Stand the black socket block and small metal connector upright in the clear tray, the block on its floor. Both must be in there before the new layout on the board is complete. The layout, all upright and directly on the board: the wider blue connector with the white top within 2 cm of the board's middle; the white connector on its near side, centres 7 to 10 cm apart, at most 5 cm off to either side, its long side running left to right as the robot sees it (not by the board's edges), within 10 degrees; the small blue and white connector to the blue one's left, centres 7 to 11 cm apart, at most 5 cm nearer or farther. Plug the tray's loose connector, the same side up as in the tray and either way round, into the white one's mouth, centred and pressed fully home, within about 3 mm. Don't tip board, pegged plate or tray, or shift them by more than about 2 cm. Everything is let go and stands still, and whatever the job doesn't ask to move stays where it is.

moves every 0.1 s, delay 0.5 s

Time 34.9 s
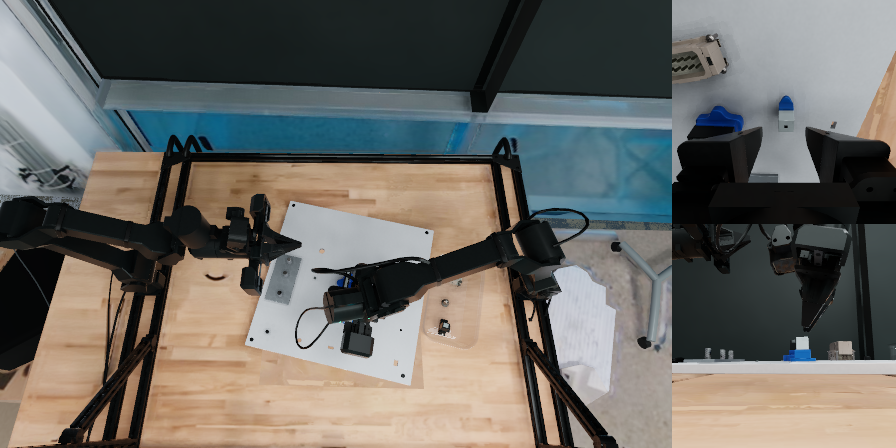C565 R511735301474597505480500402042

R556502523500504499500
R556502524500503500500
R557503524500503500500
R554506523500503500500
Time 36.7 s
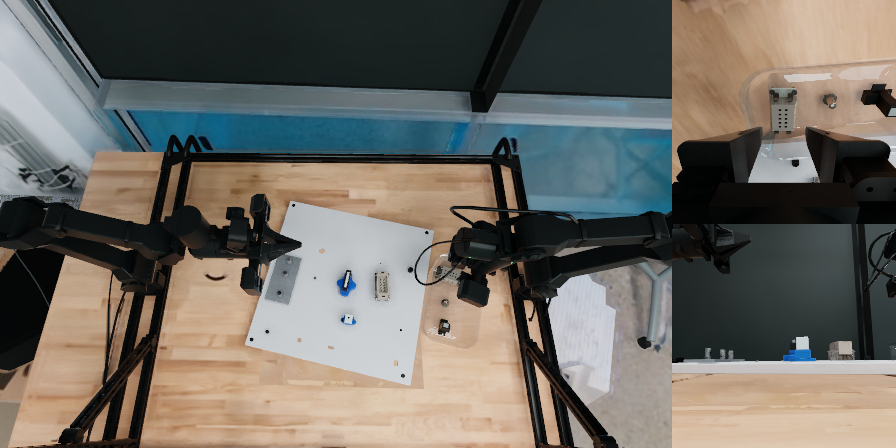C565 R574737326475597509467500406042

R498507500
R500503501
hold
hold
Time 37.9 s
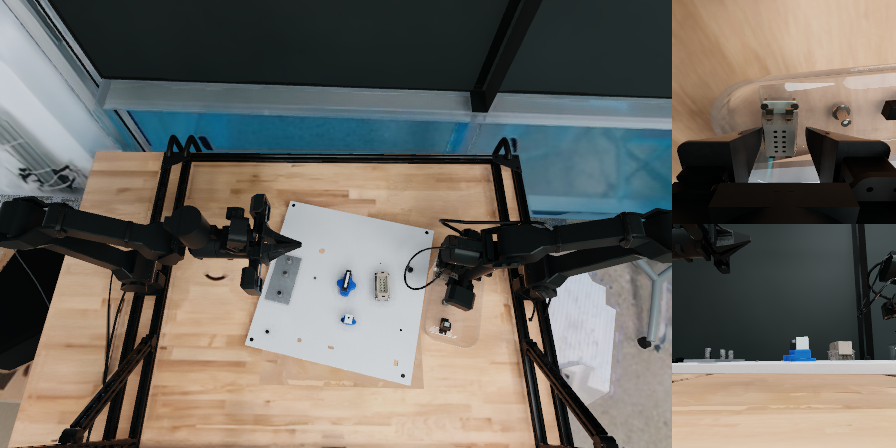C565 R571750327475596509466500406037

R501471500
R500457499
R499452499
R491462495
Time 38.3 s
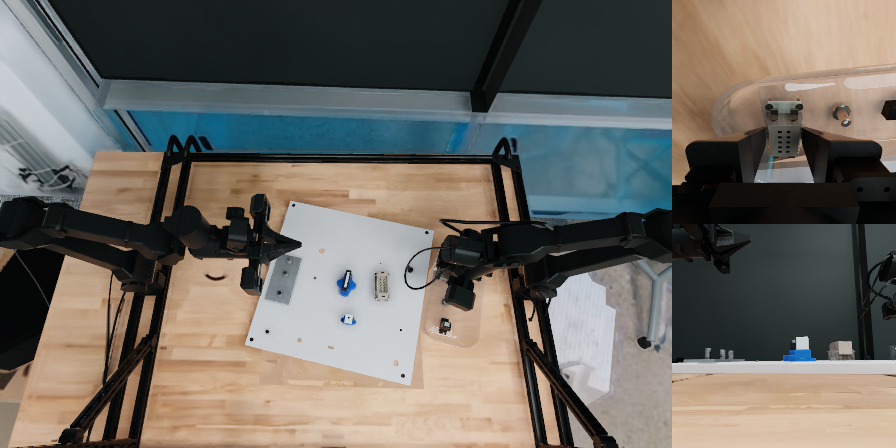C565 R571750327475596509466500406033

R483477491
R487490493
R495496498
hold
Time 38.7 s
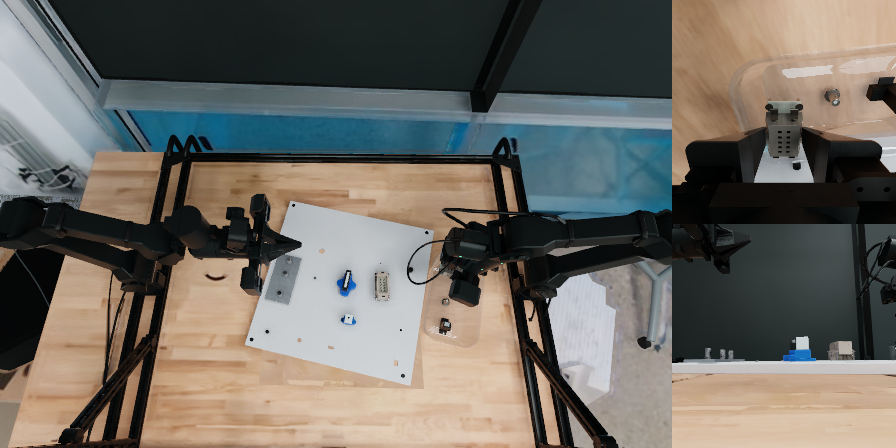C565 R571738327476597509466500406033

hold
hold
R492498498499507499490
R485496497498514498490
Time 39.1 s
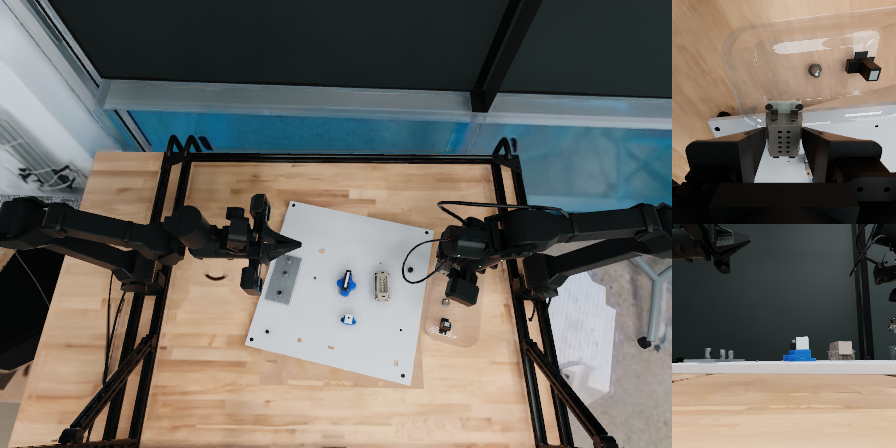C565 R566729324475596509466500406033

R476496495497523498490
R471497494497529498490
R467497494498532498490
R466497494498533498490
R466498494499533499490
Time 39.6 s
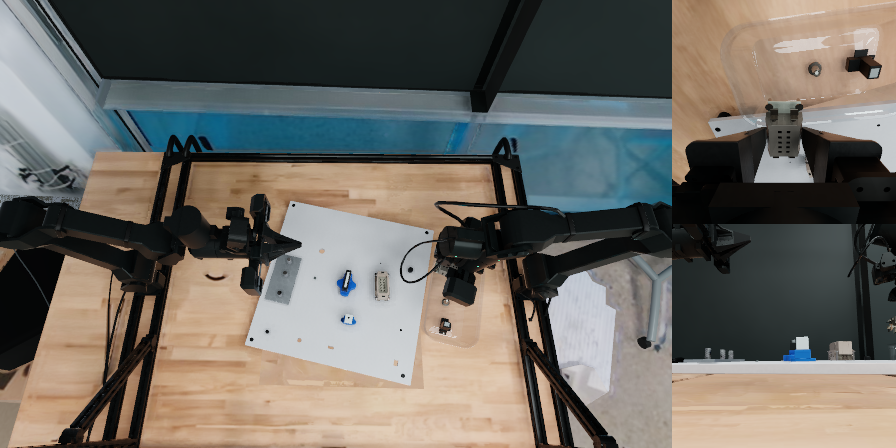C565 R565729324477597510461500408033

R466499493500533500490
R466499494501533500490
R467500494501534501490
R469503494501531501490
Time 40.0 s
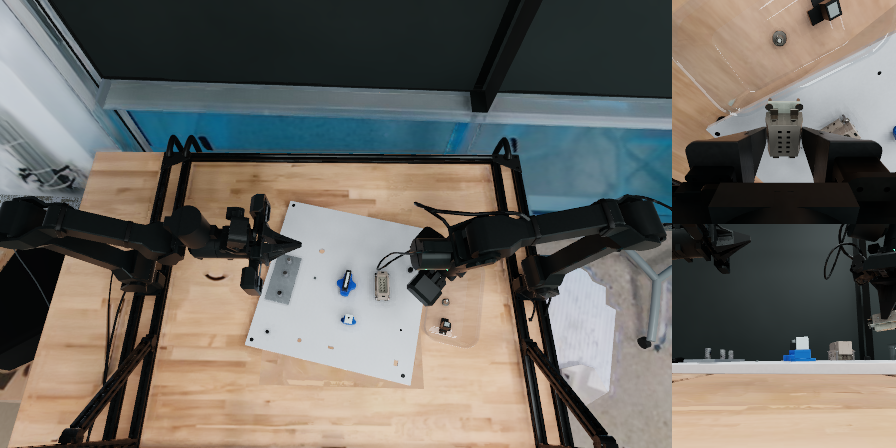C565 R553728322485598515428499431033

R471505495502529502490
R479510496502518501490
R486514497501509501490
R494510499
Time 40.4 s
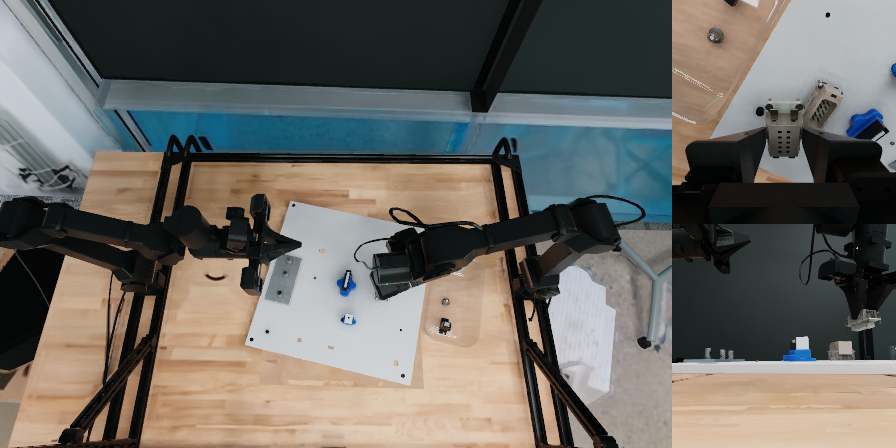C565 R540728319494598521405501470033

R497503500
hold
hold
R501501500
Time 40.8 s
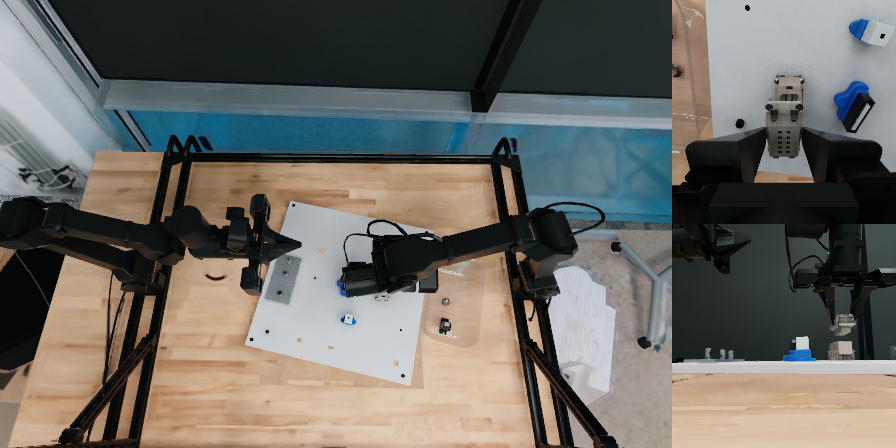C565 R530732318500597526400500503033

R501503500
R501505500
R500506499
R500507500
R499507500
R500507500
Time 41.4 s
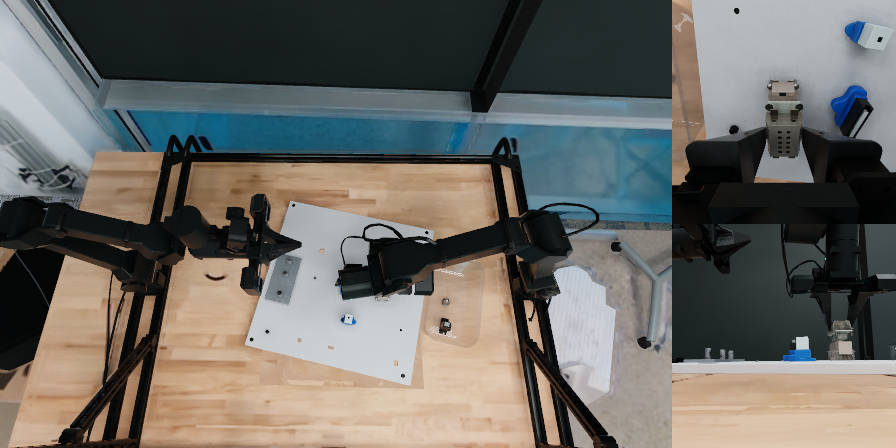C565 R529734318500597526400499504033

R499507500
R499504500
hold
hold
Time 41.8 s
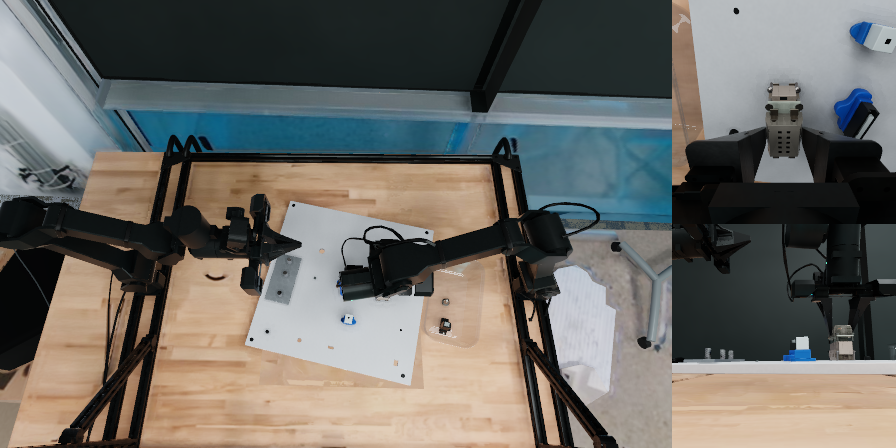C565 R529736318500597526400499504033

hold
R500501500500500500522
R500501500500500499522
R500502500500500499520
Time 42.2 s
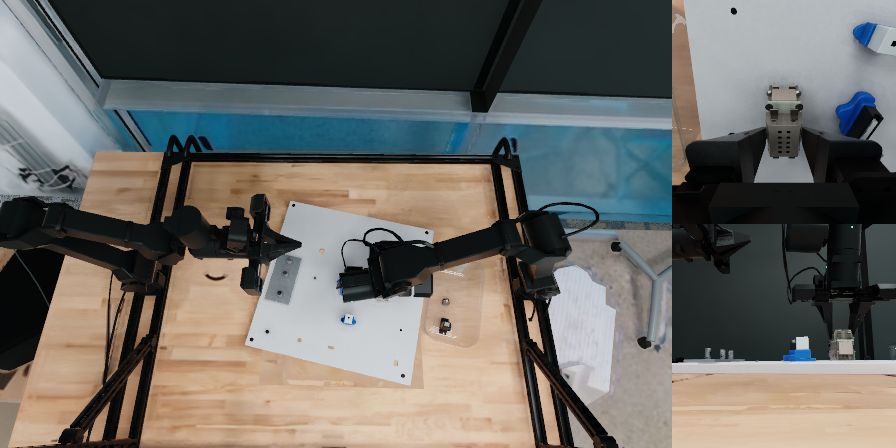C565 R529738318500597526400499504033

hold
hold
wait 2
R501485499
R501471499
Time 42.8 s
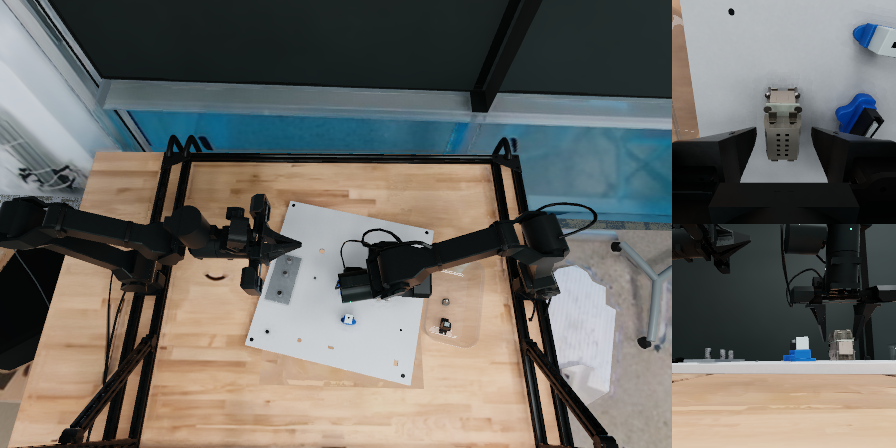C565 R529739318501597526400500504054

R508462501
R514460503
R530468506
R541476508
R541486509
R535490508
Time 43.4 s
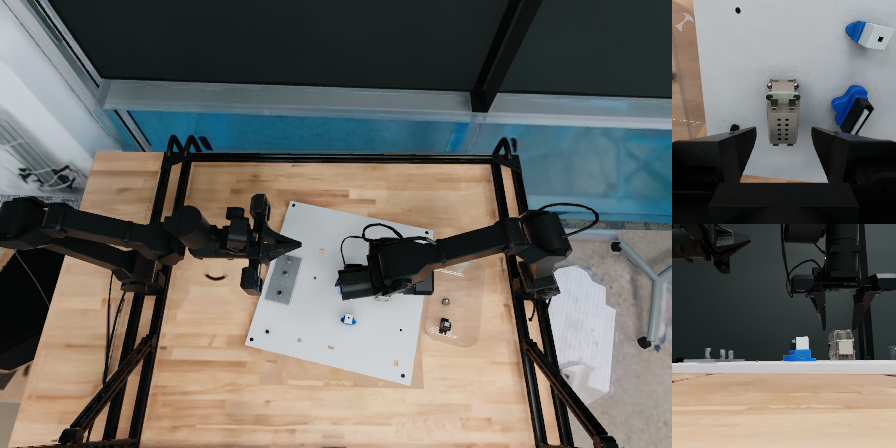C565 R529732318501597526400500504054

R519495504
R506498501
hold
hold
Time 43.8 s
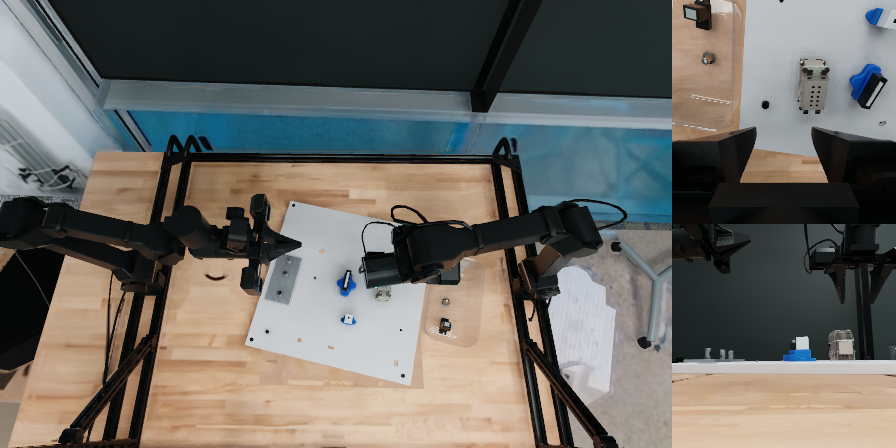C565 R541719319500597526400499504054

hold
hold
hold
hold
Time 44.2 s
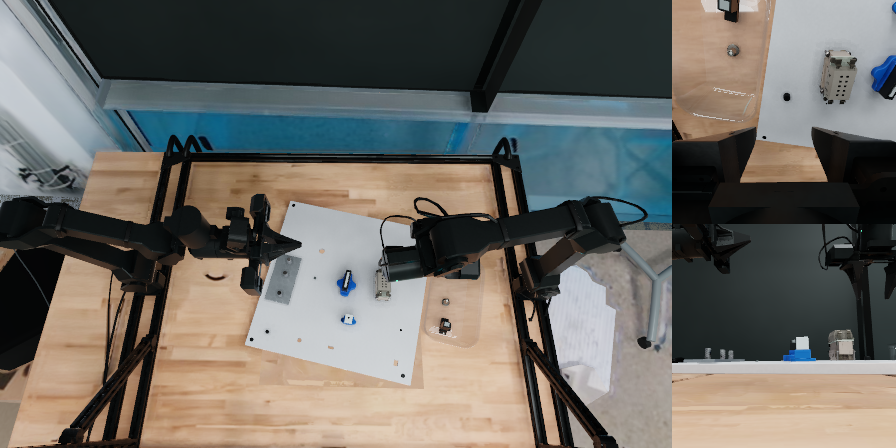C565 R548717321501597526400500504054

hold
hold
hold
hold
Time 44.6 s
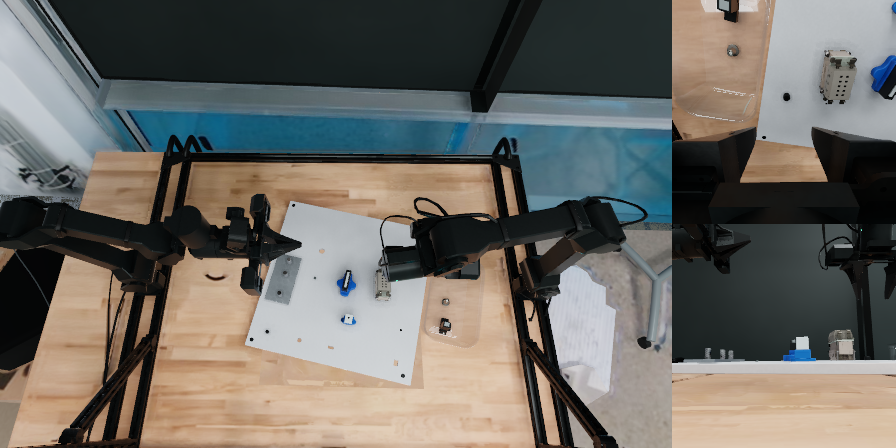C565 R548717321501597526400500504054

hold
hold
hold
hold
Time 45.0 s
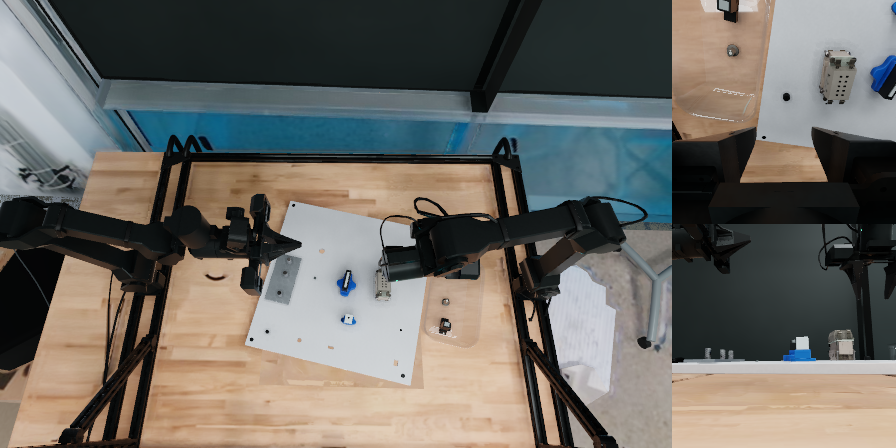C565 R548717321500597526400499504054

done
